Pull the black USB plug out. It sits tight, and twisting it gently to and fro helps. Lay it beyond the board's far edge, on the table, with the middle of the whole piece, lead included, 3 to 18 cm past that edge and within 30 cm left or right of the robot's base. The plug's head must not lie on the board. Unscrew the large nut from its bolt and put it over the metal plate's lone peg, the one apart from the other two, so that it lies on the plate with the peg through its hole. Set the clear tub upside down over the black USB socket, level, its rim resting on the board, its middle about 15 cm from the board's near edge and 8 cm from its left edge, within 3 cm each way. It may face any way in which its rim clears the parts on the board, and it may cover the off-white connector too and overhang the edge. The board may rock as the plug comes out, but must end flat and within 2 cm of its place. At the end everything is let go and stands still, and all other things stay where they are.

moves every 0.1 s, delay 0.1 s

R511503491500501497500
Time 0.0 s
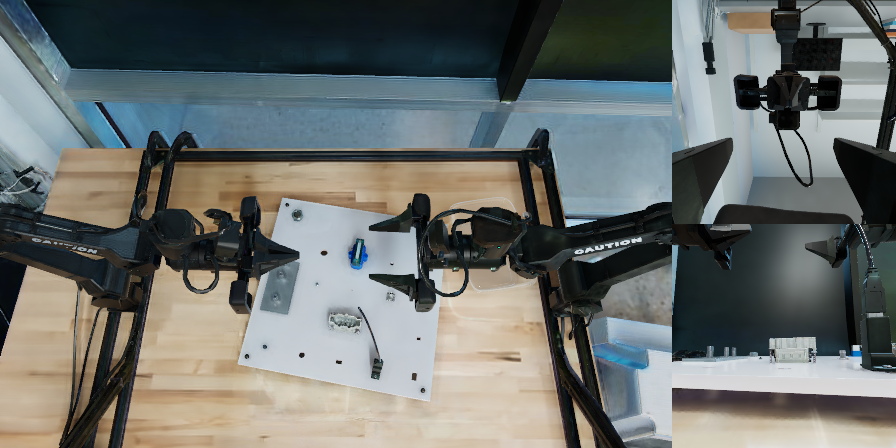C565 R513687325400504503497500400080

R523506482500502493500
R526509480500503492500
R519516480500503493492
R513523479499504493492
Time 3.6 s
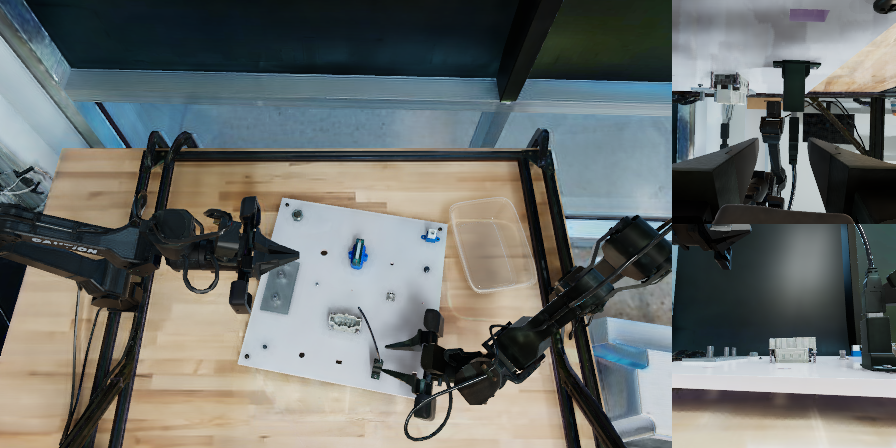C565 R521734291408536518481502402036

R494504500500500500493
R494502500
R494502500
R494503500
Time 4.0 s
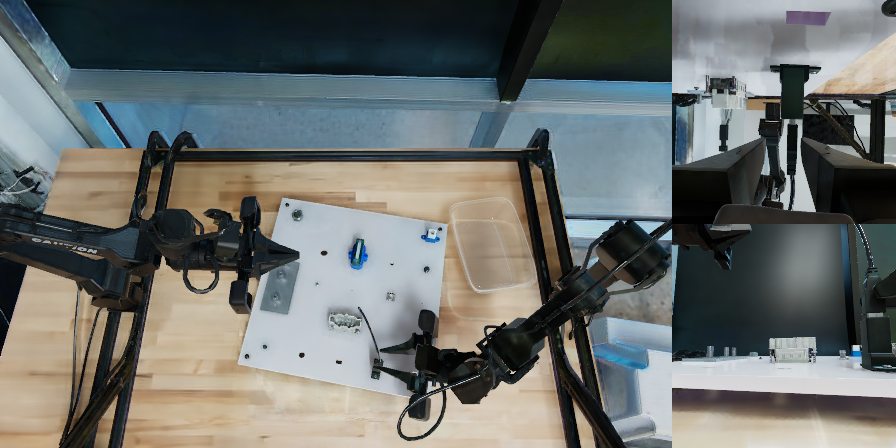C565 R519735291408536518482502402027

R495503500
R498502500500500500472
R500501500500501500472
R500501500500500500484
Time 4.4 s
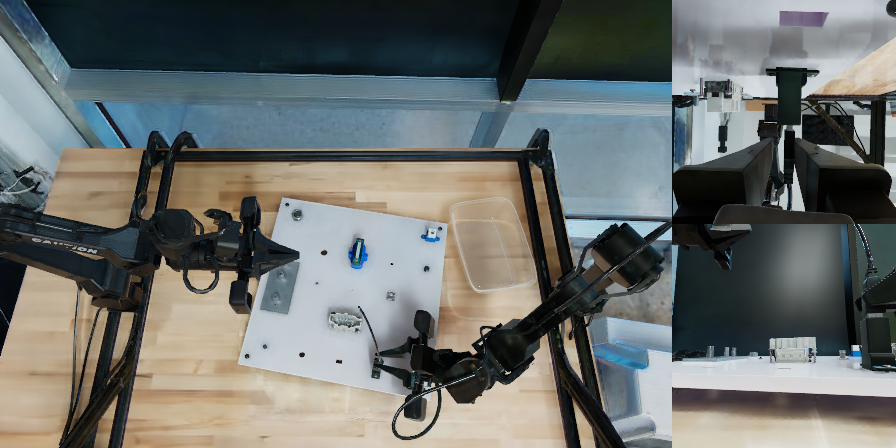C565 R518736291408536518482502402011

R499500502500501500493
R500500502500501499493
R500500501500500500493
hold
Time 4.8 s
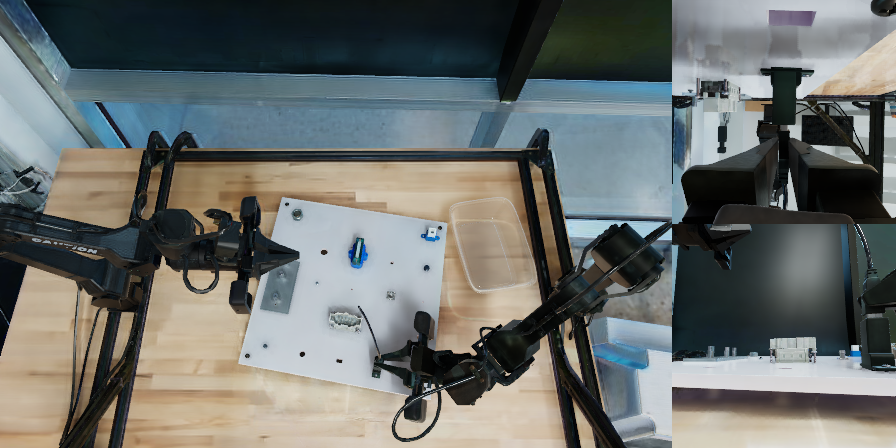C565 R518736290408536518482502402007

hold
hold
hold
R499499499500496500493
R500499498500492500493
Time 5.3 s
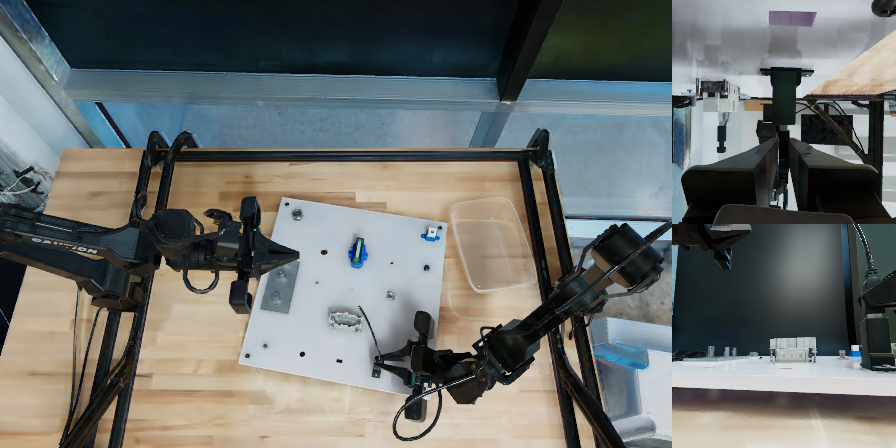C565 R518736290408536517483502401007

R500499498500502500493
R500498499500514500493
R499495497500504501493
R499497496500488500493
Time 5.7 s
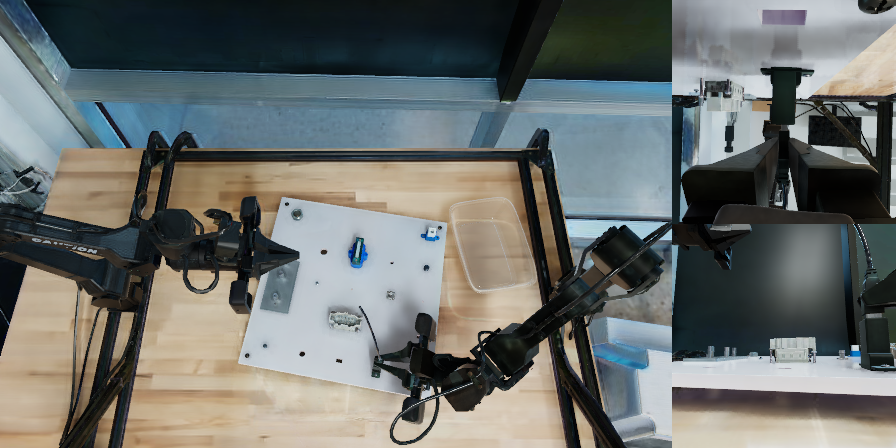C565 R518736291409536522477503403007

R499496496500496500493
R500496498499511500493
R500495498499503501493
R499496496499487501493
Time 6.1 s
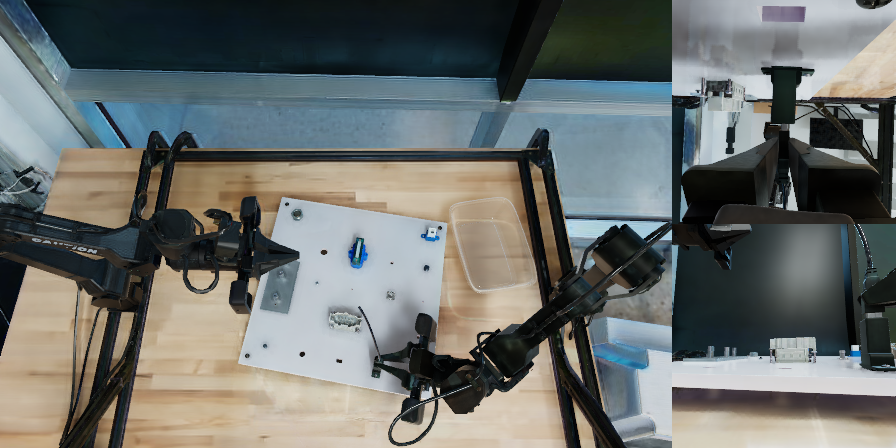C565 R518736290410537523477503403007

R499495497500495501493
R499494499499511501493
R499494499499504502493
R499494497499488502493
